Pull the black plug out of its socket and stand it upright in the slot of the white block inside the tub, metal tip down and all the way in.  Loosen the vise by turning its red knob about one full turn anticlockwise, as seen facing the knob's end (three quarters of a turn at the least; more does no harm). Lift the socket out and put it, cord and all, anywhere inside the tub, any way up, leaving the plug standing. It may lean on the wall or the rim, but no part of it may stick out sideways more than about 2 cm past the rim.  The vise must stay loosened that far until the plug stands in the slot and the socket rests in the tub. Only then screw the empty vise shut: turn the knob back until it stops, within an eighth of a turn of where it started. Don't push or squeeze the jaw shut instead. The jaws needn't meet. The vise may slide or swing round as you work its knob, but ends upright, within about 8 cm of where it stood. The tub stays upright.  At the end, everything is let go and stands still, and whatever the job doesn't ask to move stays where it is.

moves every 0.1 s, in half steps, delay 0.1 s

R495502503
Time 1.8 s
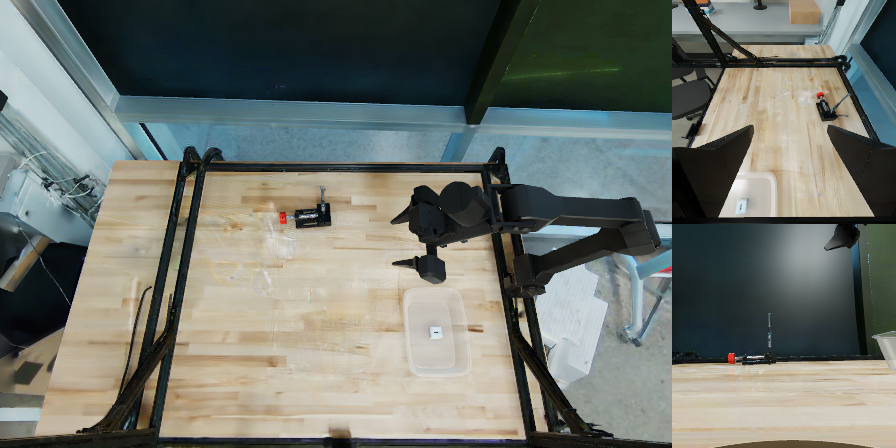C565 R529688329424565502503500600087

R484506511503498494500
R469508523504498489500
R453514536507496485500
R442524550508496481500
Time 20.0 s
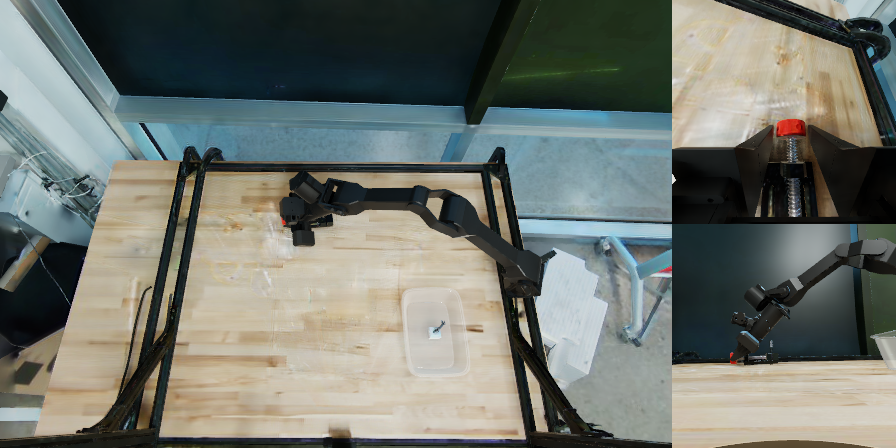C565 R464754374432572513492474596040

R500500502522502502487
R500500502506500501487
R502500502484500499494
R500498500470500498495
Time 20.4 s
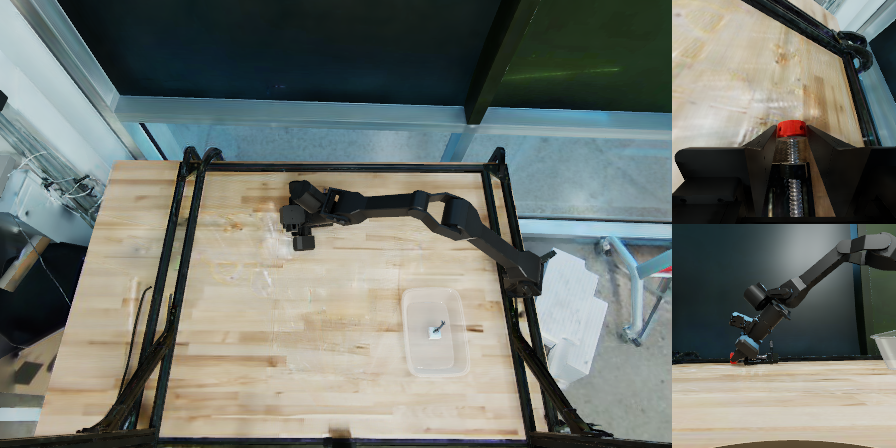C565 R464754374431569522492463593033

R500498500464500497495
R498498498464500497505
R500498498464498497500
R500498498462498497500
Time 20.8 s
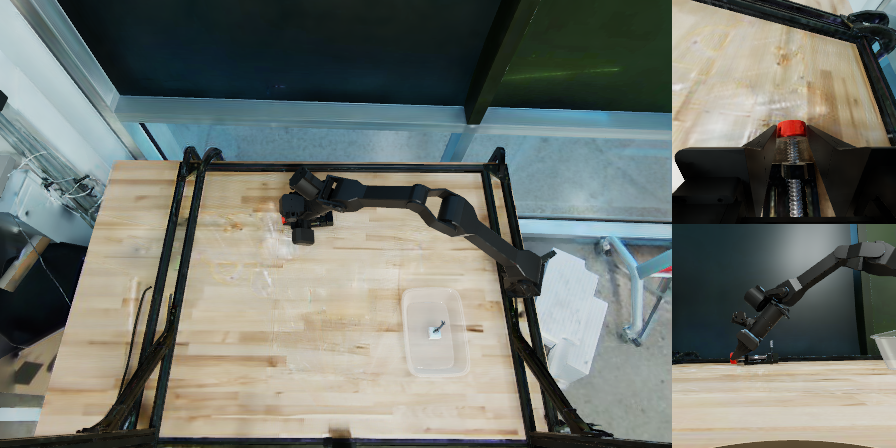C565 R464754375433574505492487599033

R500496498464500497500
R500498500464500497500
R500500500480500498514
R498498500494500501509
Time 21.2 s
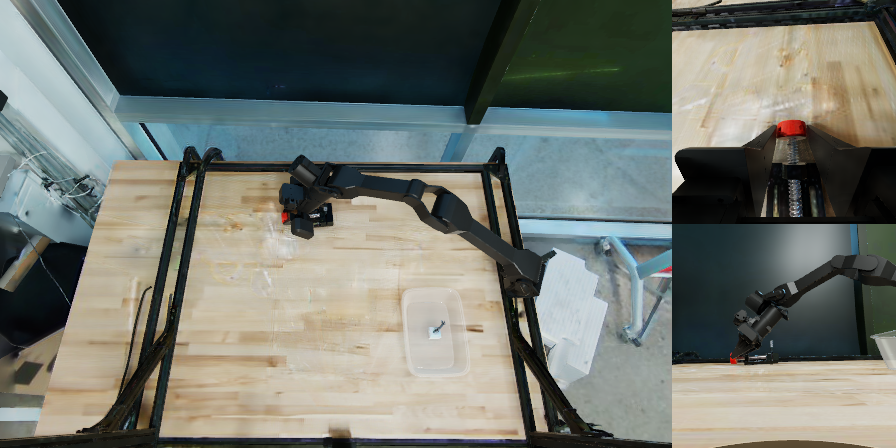C565 R464754375434574487493511599035

R498500500516500503500
R500500500530500502500
R500500500536500503500
R500498502536502503500
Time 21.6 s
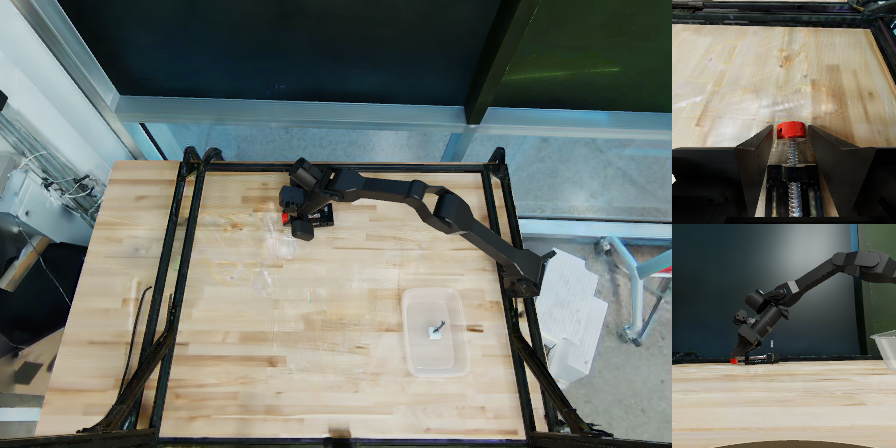C565 R464754374433574493492503600041

R500498502536502503500
R502500502536502503500
R502502502536500503500
R500500500536500503500
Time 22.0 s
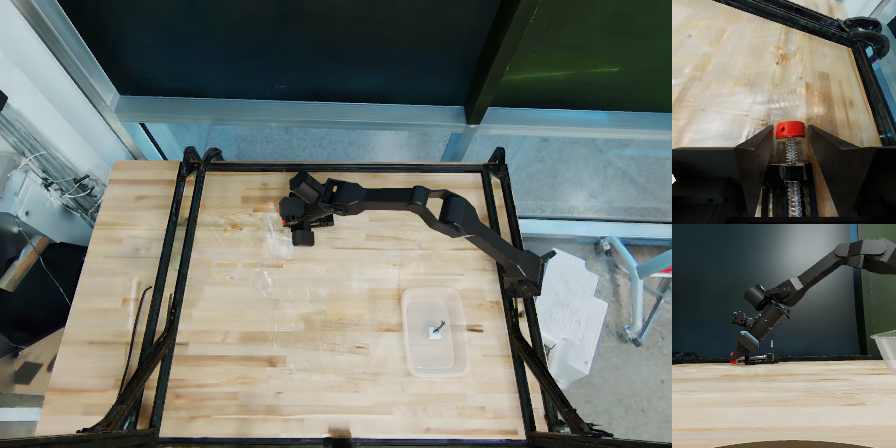C565 R464754375432572514493474596041

R500498502522502502486
R500498500506502501486
R502498500484500499494
R502498500470498498495
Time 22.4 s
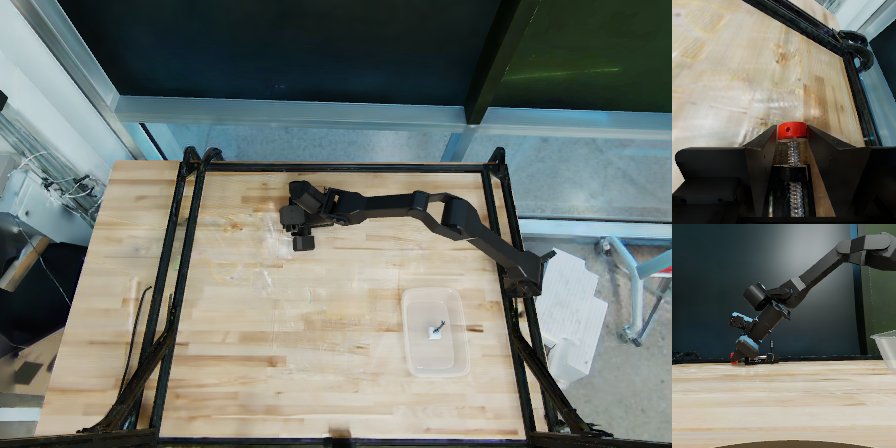C565 R464754374431569522492463593033

R500498502464498497495
R500498500464500497495
R498498498464500497505
R500498500464500497500
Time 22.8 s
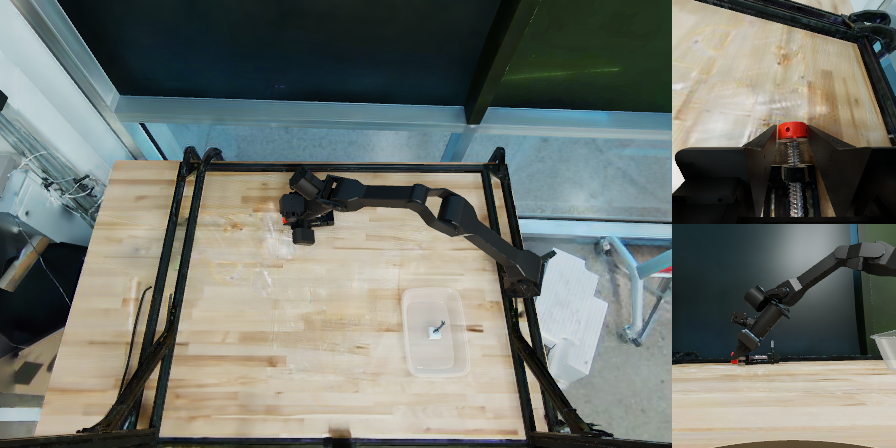C565 R464754375433574504492487599033

R500500498464500497500
R498496498464500499500
R498498500478500500514
R500498500494500499509
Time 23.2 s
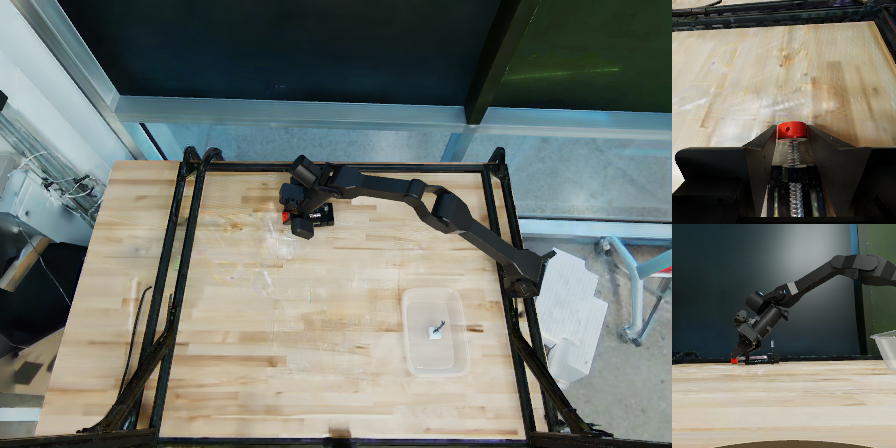C565 R464754375434574487493511599035

R498498498516498501500
R500500498530500502500
R500502500536500503500
R500500502536502503500
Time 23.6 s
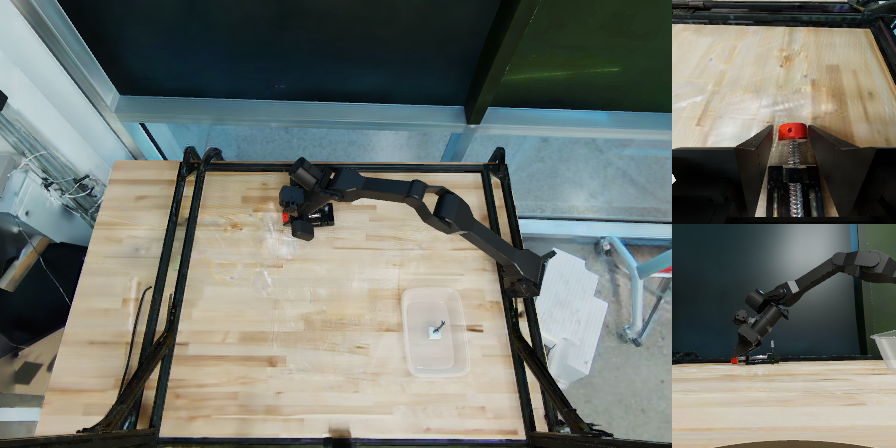C565 R464754374433574495492500600041

R500500502536502503500
R502500502536502503500
R502502502536500503500
R500500500536500503500
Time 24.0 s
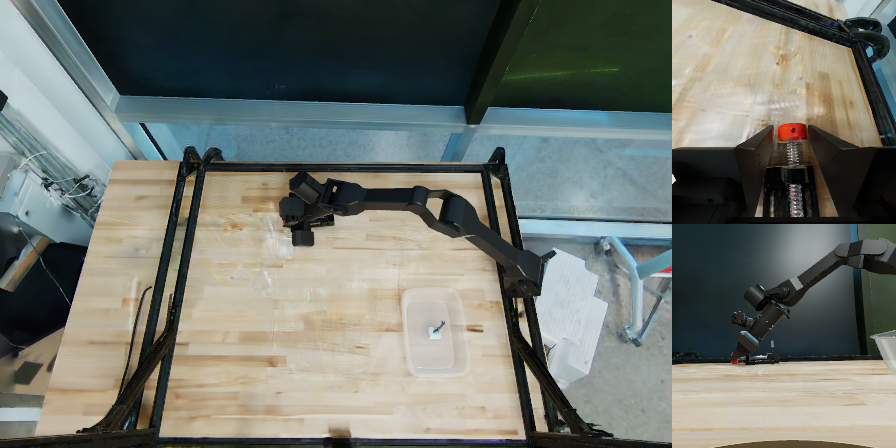C565 R464754374432572514492474596041

R502498502522502502487
R502498502506502501487
R502500500484500499494
R500498500470498498495
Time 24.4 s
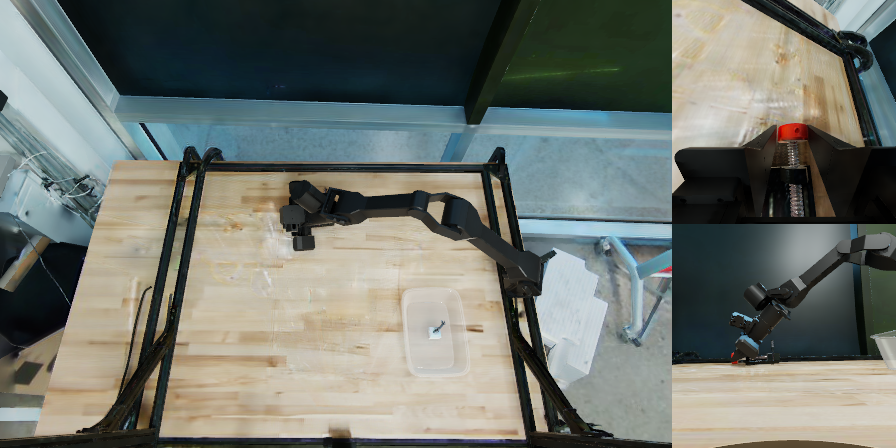C565 R464754374431569523492462592033

R500496500464498497495
R500500500464500497505
R500498500464500497500
R500498500464500497500
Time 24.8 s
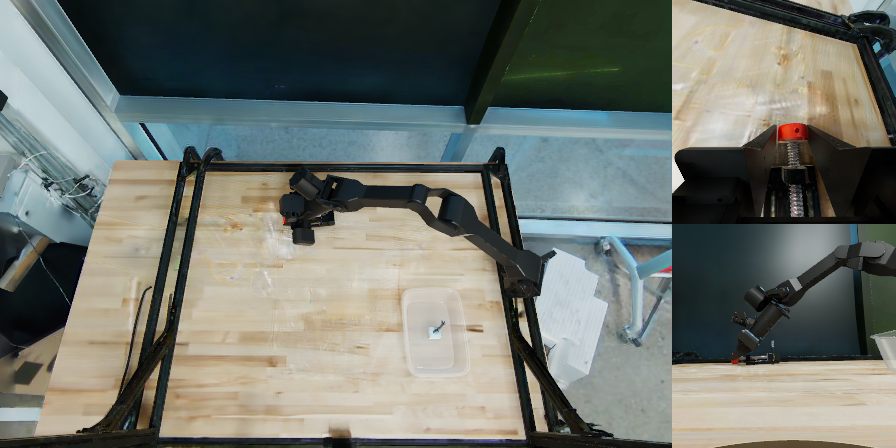C565 R464754374432573507492483598033

R500496500464500497500
R498496500464500497500
R500500500478500498514
R500498500494500501509
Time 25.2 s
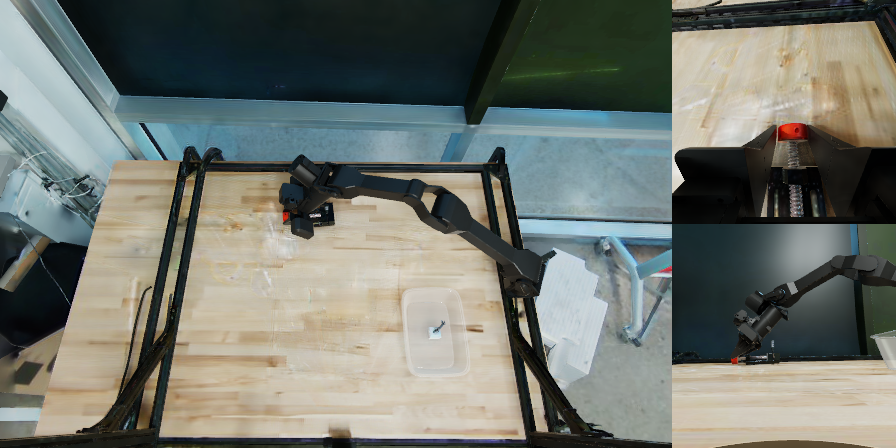C565 R464754375434574487493511599035

hold
hold
hold
hold
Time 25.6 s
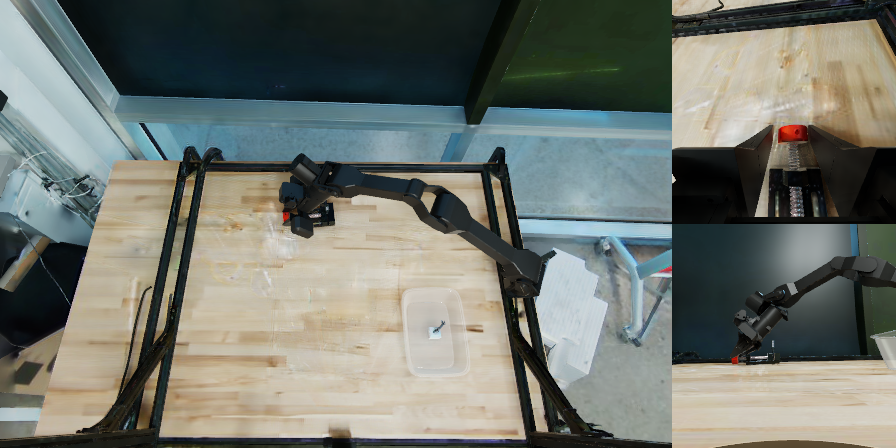C565 R464754374433573486493512599041

hold
R506502501514500501500
R510502502526500501500
R508500501522500502500
R502500498524500500500
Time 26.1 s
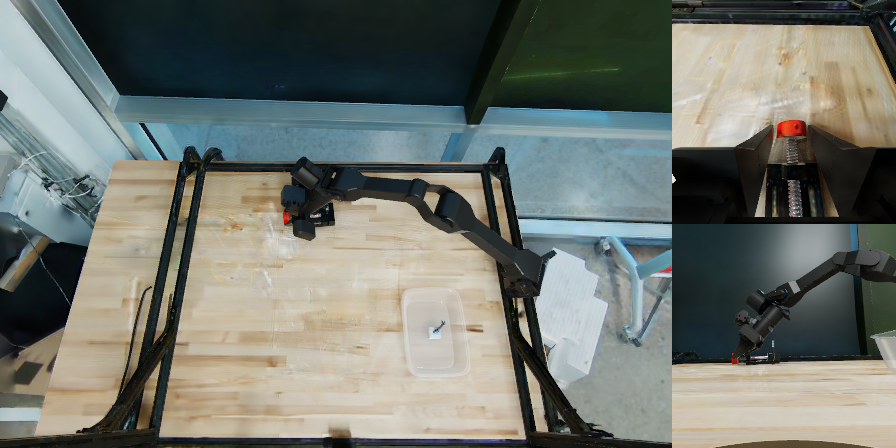C565 R465754375433574494492502600041

R500500500530500502500
R500500500538502503500
R500498502538502505500
R500500502536502503500
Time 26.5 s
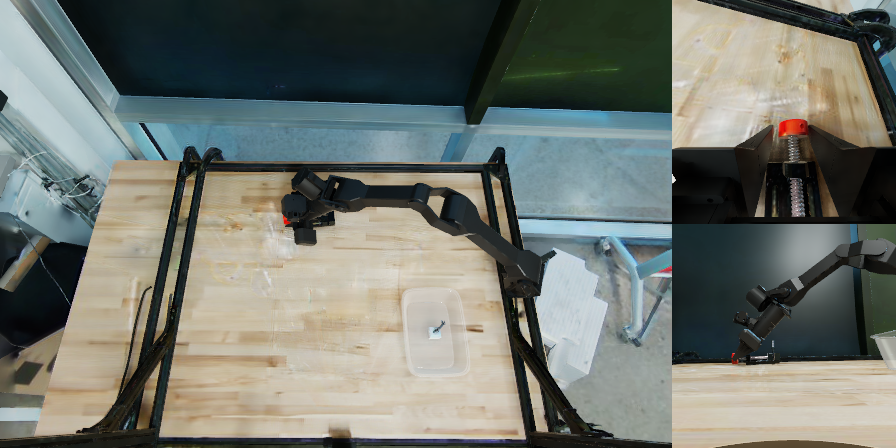C565 R465754374432573509492481598041

R499500504536502503500
R500500502522500502486
R500498500506500501486
R500498500484500499494
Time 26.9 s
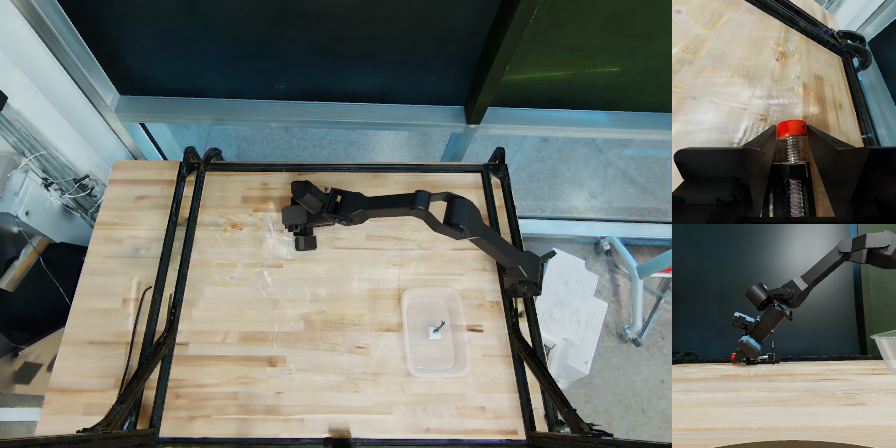C565 R465754375431569523492461592034

R500498500470500496495
R500498502464500497495
R498498498464500497505
R498498500464500499500
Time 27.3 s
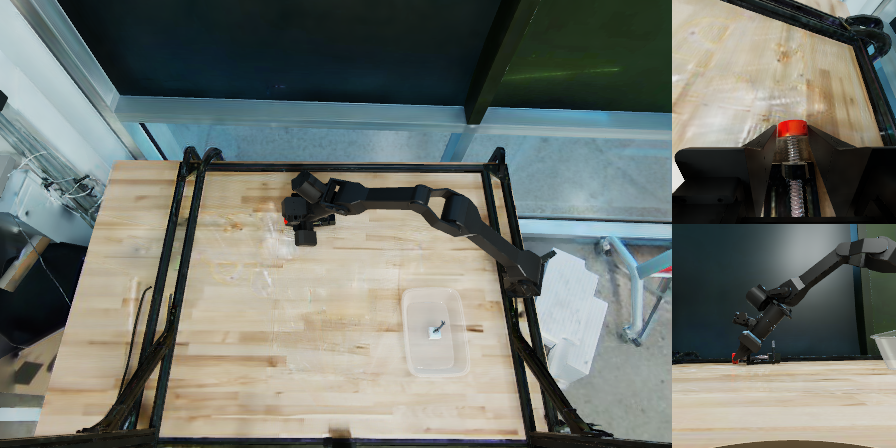C565 R465754375432573511492478597033

R498498498464498497500
R500498500464498497500
R500496500464500497500
R498498498480500500514
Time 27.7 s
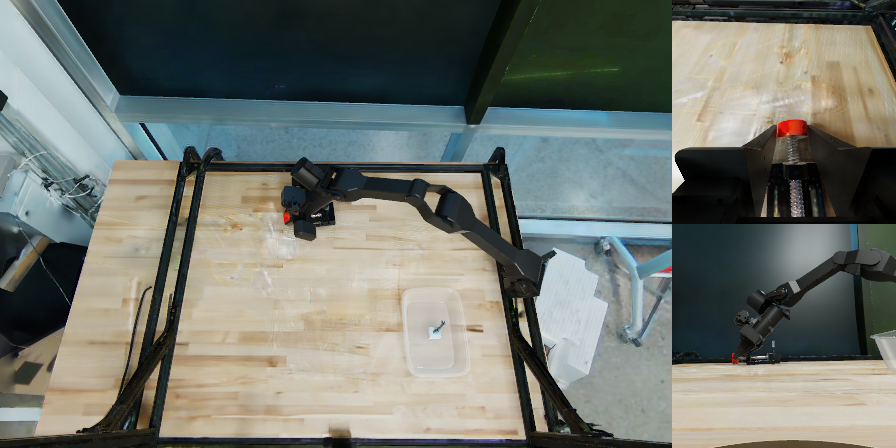C565 R465754374434575492492503600033

R498498500494500501509
R498498498516500501500
R500498500530500502500
R500500500536500503500
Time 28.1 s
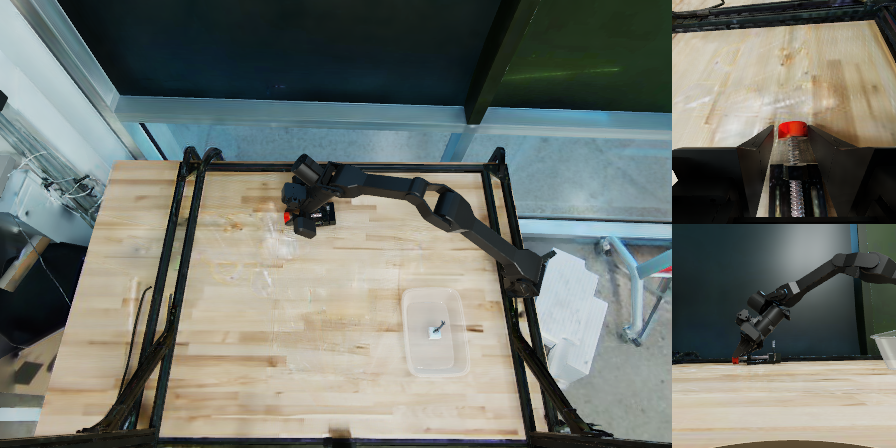C565 R465754375434574490492506600040

R500500502536502503500
R500500502538502503500
R499500504538502503500
R500500502536500503500
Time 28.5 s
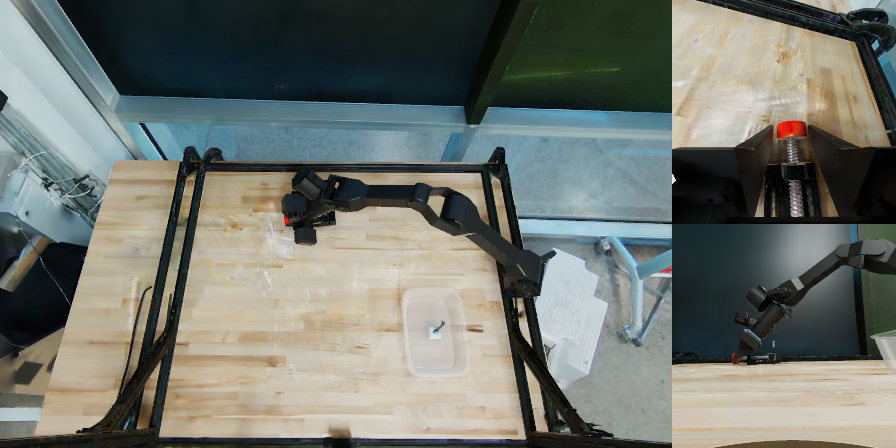C565 R465754375432573510493480598041

R500498502536500503500
R500500500522500502487
R500498502506502501487
R500500498484500499493
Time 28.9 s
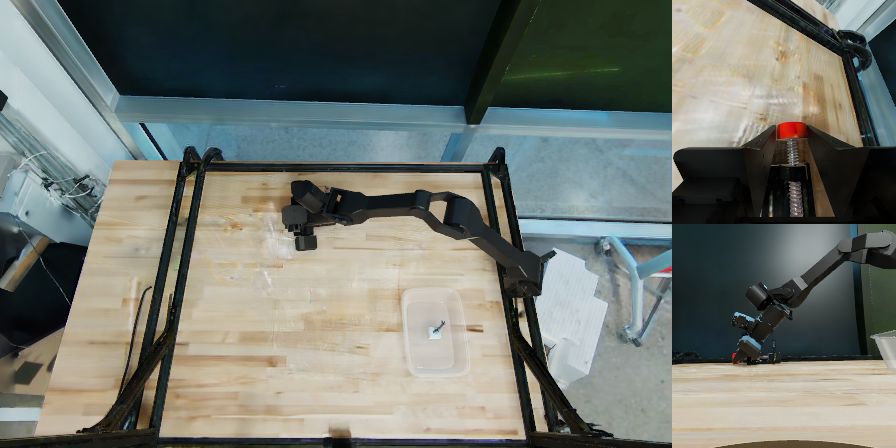C565 R465754375431569523492461592034

R498498500470500498494
R500498500464500499495
R498498498464500497505
R498498500464500497500
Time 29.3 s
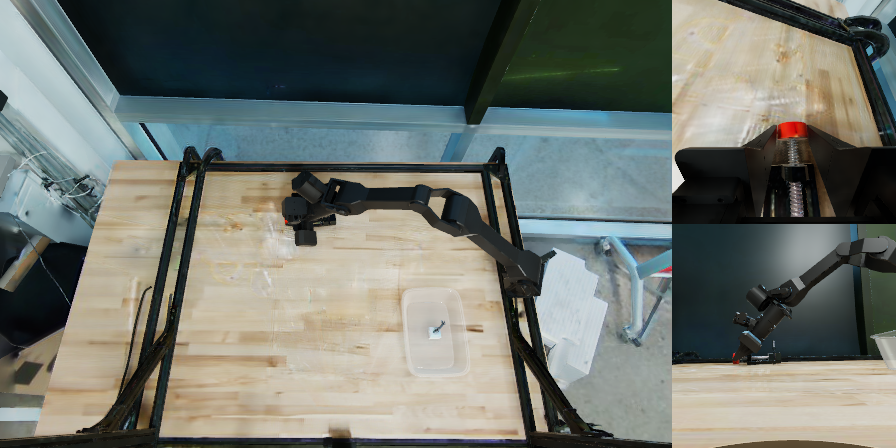C565 R465754375432572511492477597033

R500496500464498497500
R498498498464498497500
R498498498464500497500
R500498500478500500514
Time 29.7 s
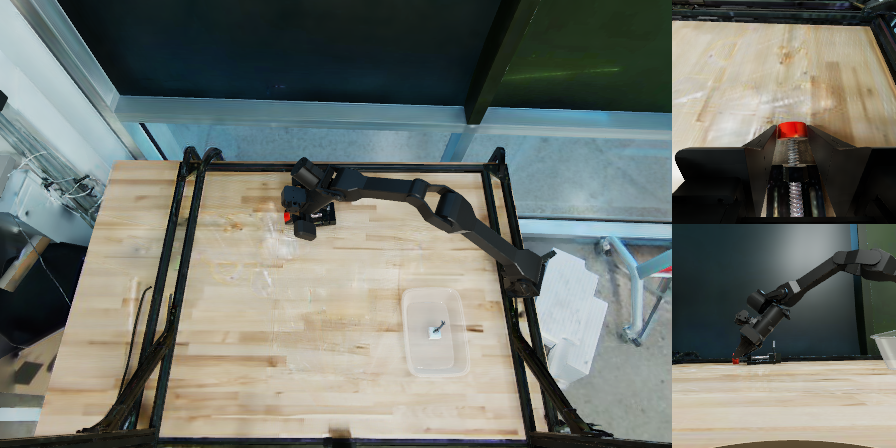C565 R465754375434574490492506600033

R498498500494500501509
R498498500516500501500
R498498498530500502500
R500502500536500503500
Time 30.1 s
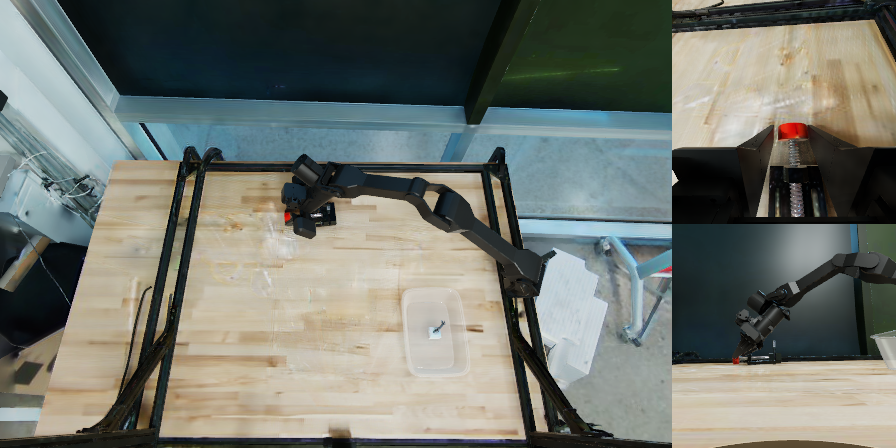C565 R465754374434574487492510599039

R500500502536502505500
R500500502536502503500
R500498500538500503500
R500498500538500503500
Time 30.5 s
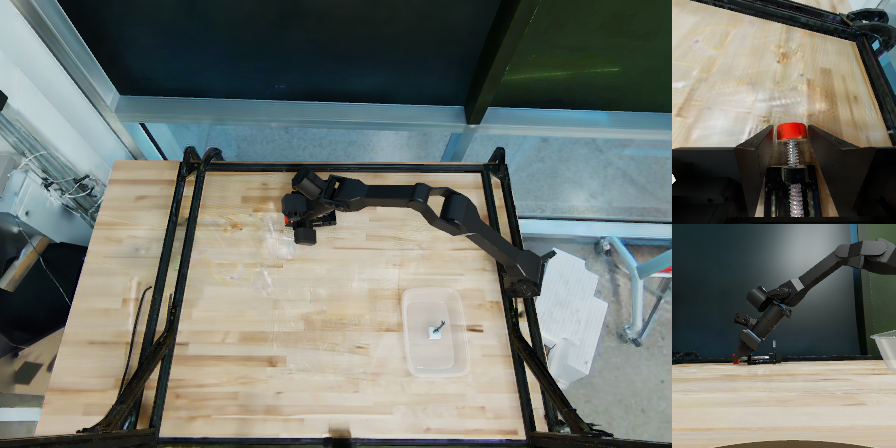C565 R465754375432573509493481598041

R498498502536500503500
R500500502520502502487
R500500502506502501487
R500498500484500499494
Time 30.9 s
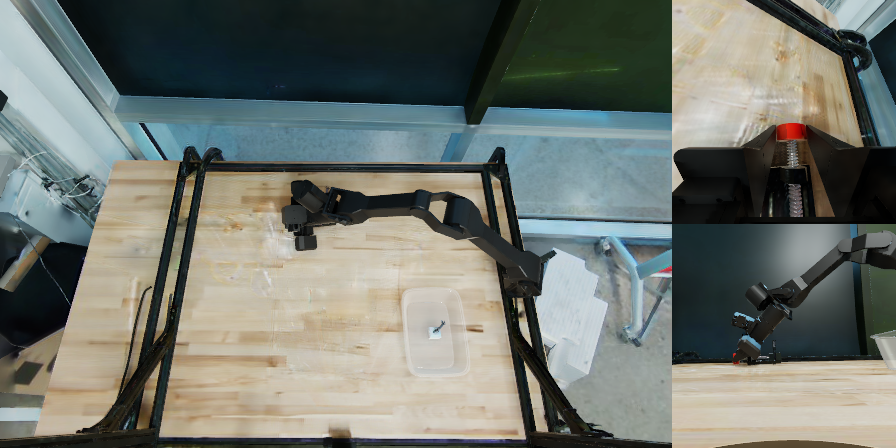C565 R465754375431569523492462592034

R498498500470498498494
R500498498464500497494
R500498500464500497505
R498496498464500497500
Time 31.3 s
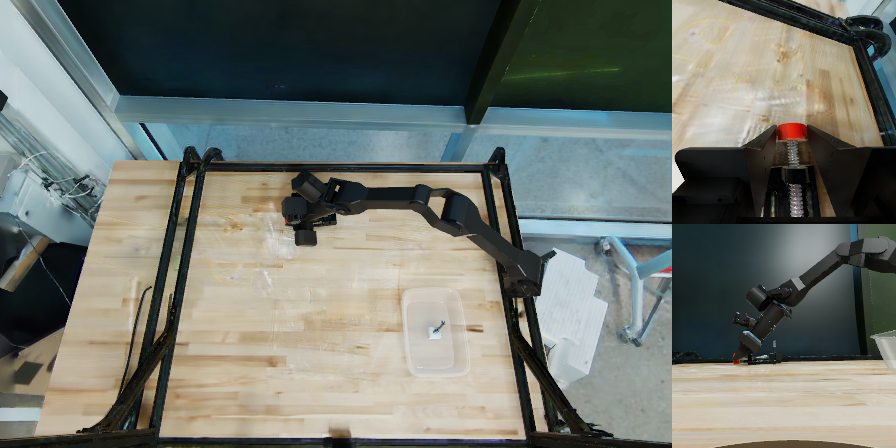C565 R465754375432573509492481598033

R498496498464498499500
R498498498464498499500
R498498498464500497500
R498498500480500498514
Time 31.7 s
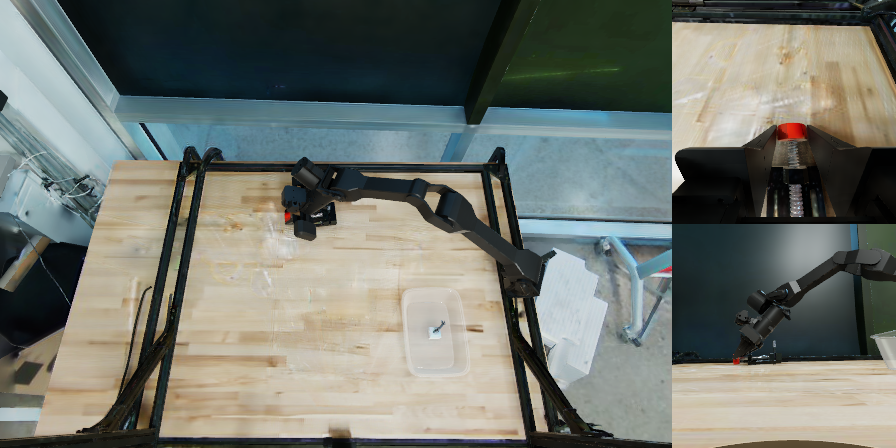C565 R465754375434574490492506599033

R500498500494500499509
R498500500516500501500
R498500500530500504500
R500502500536500503500
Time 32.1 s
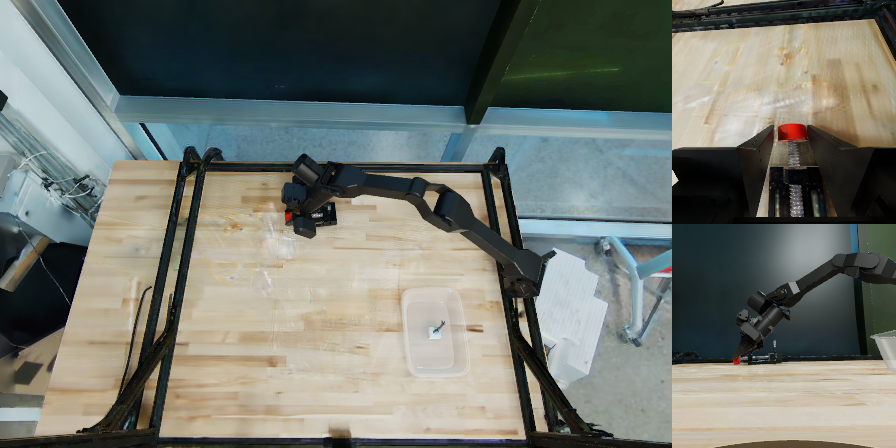C565 R465754375434574490493506600040

R500500502536502503500
R500498502536502503500
R500500502538502503500
R500500500536500503500
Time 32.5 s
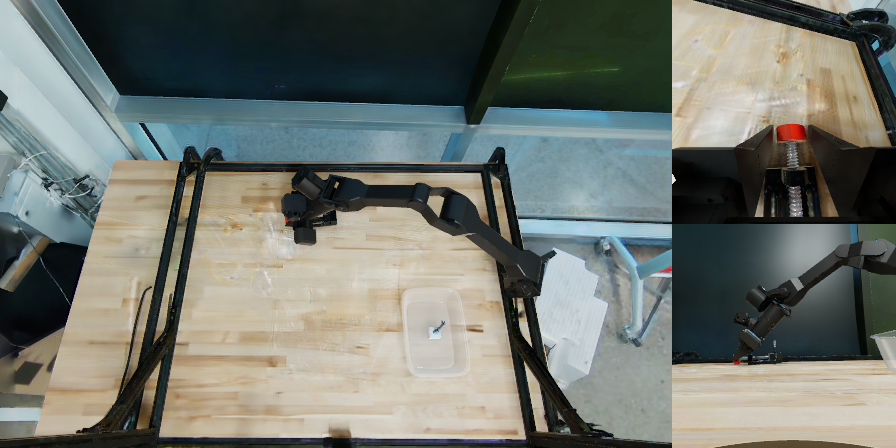C565 R465754375432573509493481598041

R500500502536500503500
R500498502522500502486
R500498502506502501486
R500498500484500499494
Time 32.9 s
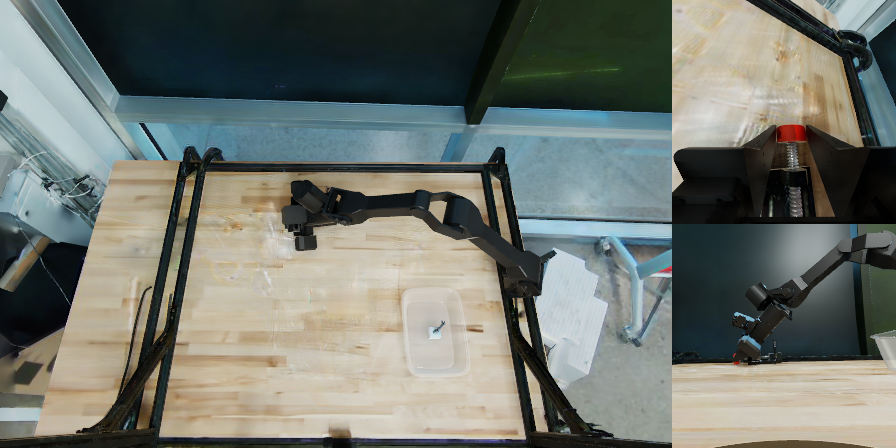C565 R465754375431569523492462592033

R500498500470500498495
R500498500464500497495
R500498500464500497505
R498498498464500497500
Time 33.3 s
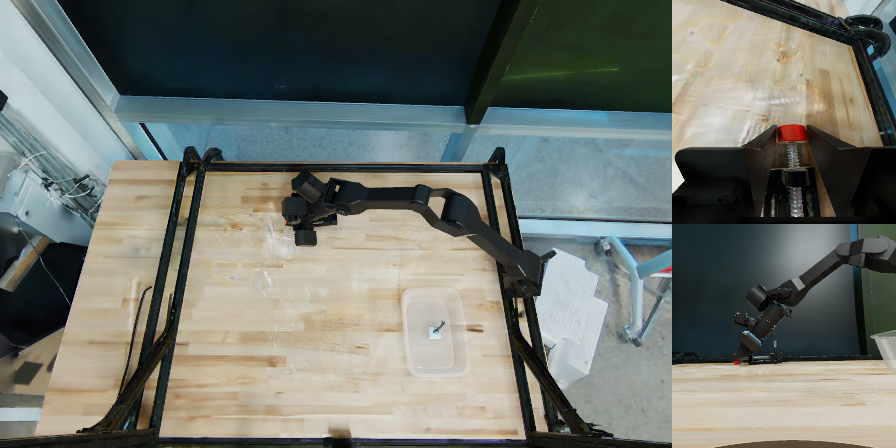C565 R465754375432573511492478597033

R498496500464500499500
R498498500464500499500
R498498500464498497500
R498496498480498498514
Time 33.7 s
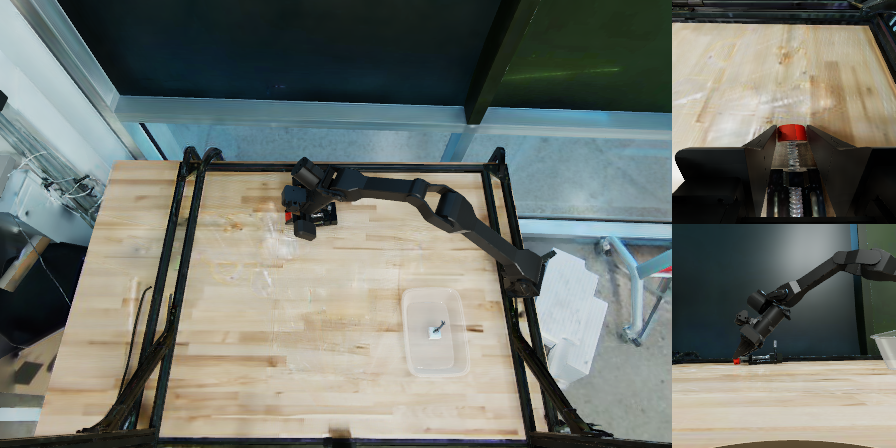C565 R465754375434574490493506600033

R500496500496500501509
hold
hold
hold
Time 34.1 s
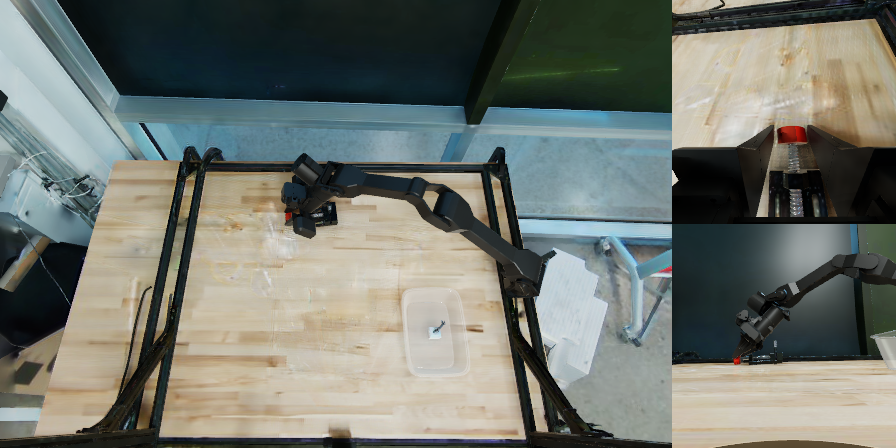C565 R465754375433573486492512599040

hold
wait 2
R506500501514500501500
R510500502528500501500
R508502501536502503500
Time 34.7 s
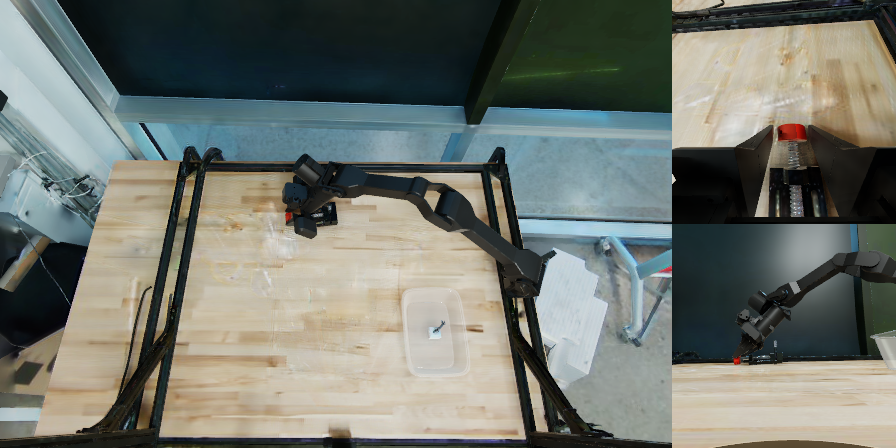C565 R466754375433574490492507599041

R502500498536500503500
R500500500536502503500
R500500502538502503500
R500498502538502503500
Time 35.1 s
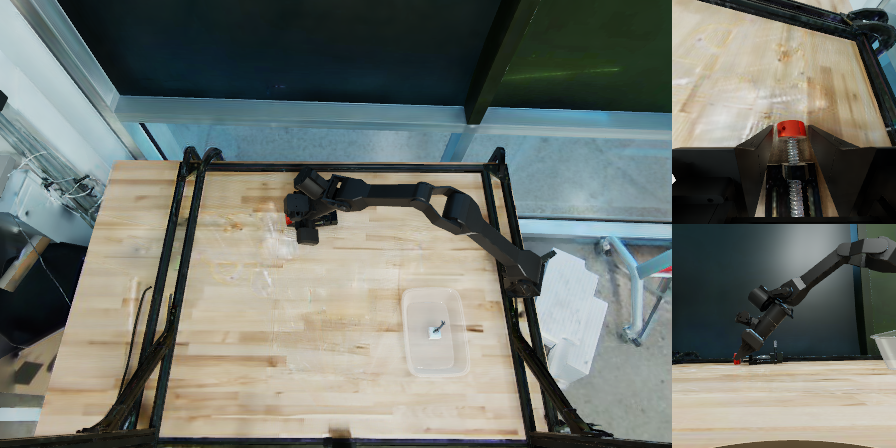C565 R467754374432573509492481598041

R500500502536500503500
R500500502520500502486
R500500502506500501486
R502502500484500499494
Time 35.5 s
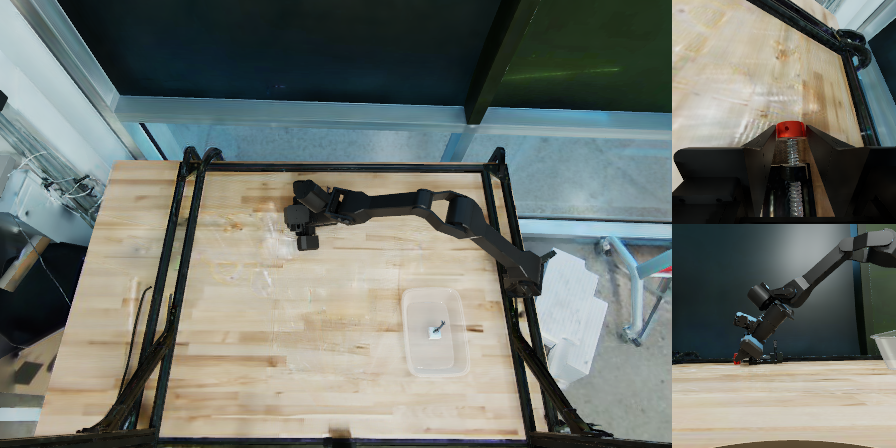C565 R466754375431569523492462592033

R500500498470500496495
R500500502464500497495
R498498498464498497505
R500500498464498497500
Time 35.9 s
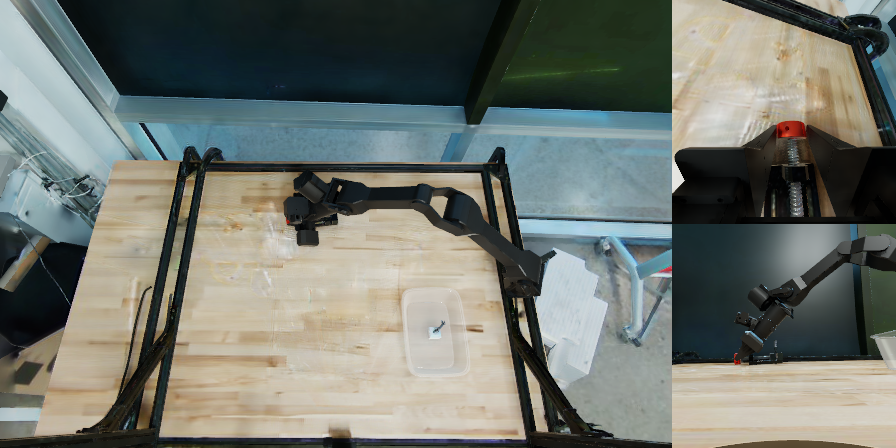C565 R467754375432573509492481598033

R500498498464500497500
R498498500464500497500
R498498500464500497500
R500498500480500500514
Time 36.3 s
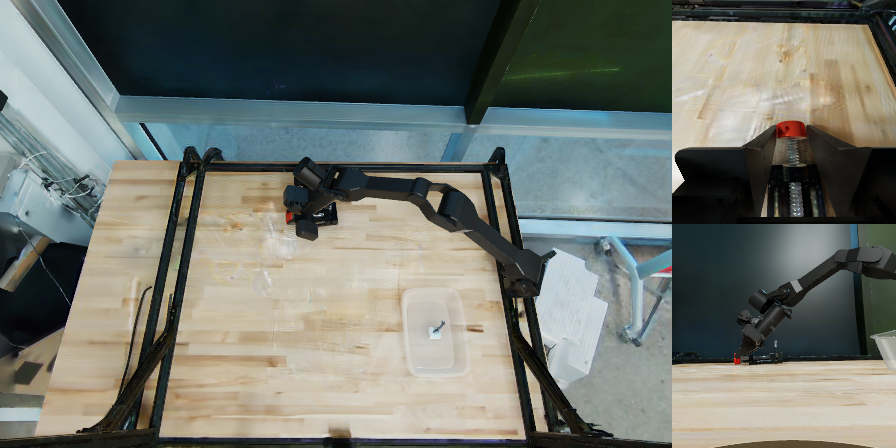C565 R467754375434574493493503600033

R500498498494500501509
R498500500516500501500
R500500500530500502500
R498500500536500503500
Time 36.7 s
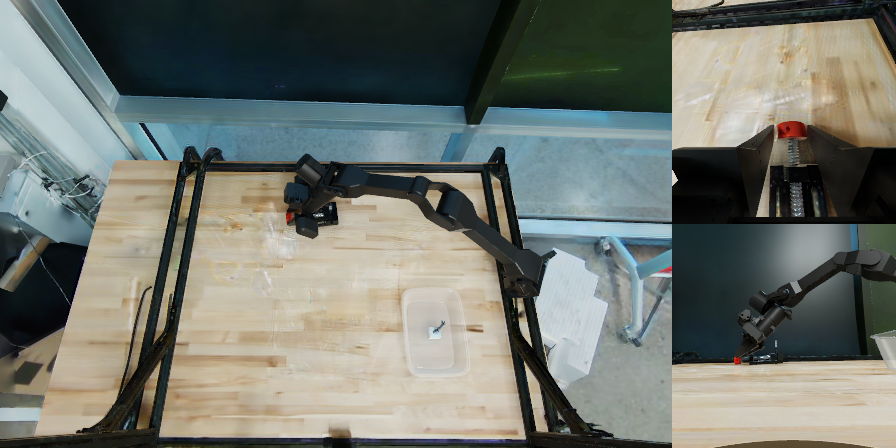C565 R467754375433574490493506600040

R500502502536502503500
R502502502536502503500
R502502500536500503500
R500502502536500503500
